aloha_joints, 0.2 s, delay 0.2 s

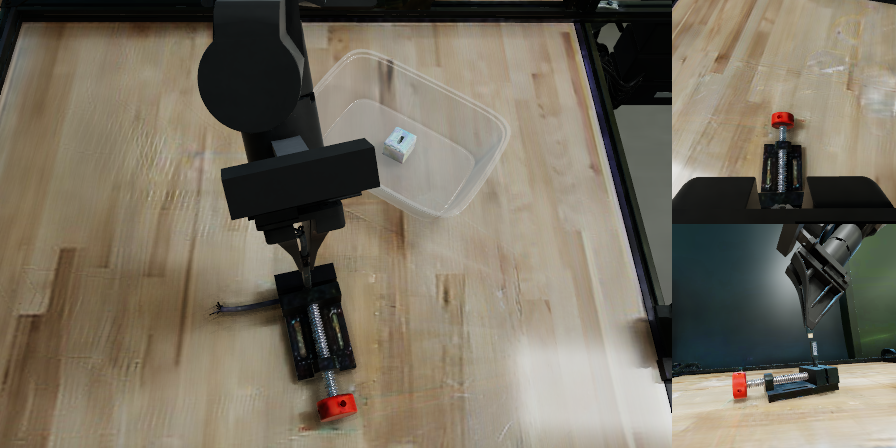R joints 0 96 65 -18 -10 -11, 416 18 107, 65 17 -74, 25 -97 0, 5. Camera 628 43 584, -45 0 -89, 0 100 0
[-0.007, 1.680, 1.135, -0.309, -0.174, -0.192, 0.07]

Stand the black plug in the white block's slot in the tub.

[-0.005, 1.653, 1.171, -0.326, -0.179, -0.185, 0.00]
